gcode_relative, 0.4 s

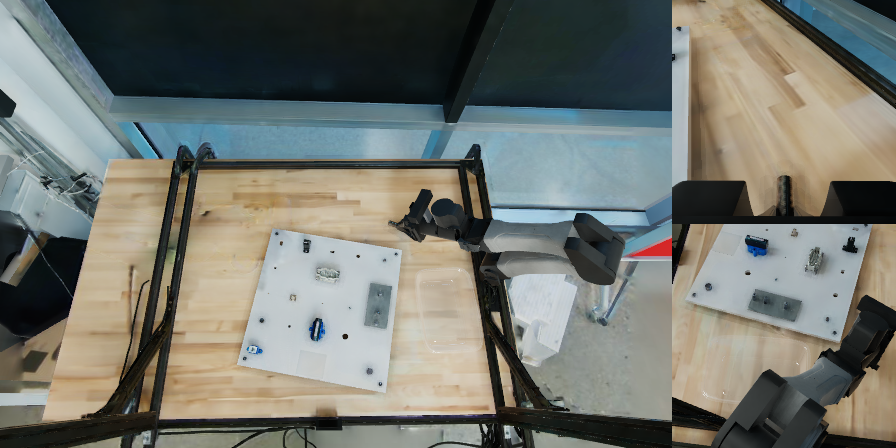R 244 -146 33, 73 -43 -53, -49 -87 2, 13. Camera 460 293 1065, -2 -40 -92, -100 1 2

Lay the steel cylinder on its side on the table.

G91 G1 X-0.4 Y-2.1 Z-16.2 A-0.1 B-0.7 C-0.3 S0.0
